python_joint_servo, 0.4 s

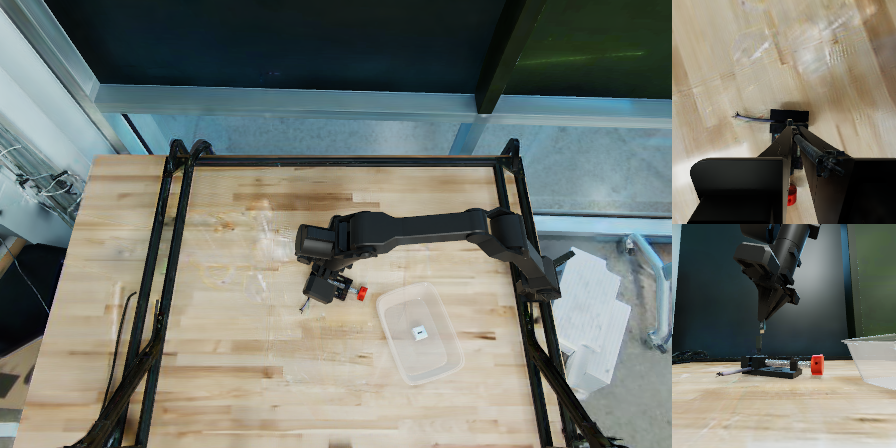R joints 0 125 112 -55 7 17, 510 -24 116, 36 -12 -92, -32 -95 0, 5. Camera 476 303 1039, 0 -42 -91, -100 -1 0
arm.servo_j([-0.006, 2.177, 1.947, -0.963, 0.123, 0.300])
arm.gripper.move(0.005)

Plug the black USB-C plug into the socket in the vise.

arm.servo_j([-0.009, 2.201, 1.978, -0.968, 0.120, 0.293])
arm.gripper.move(0.000)
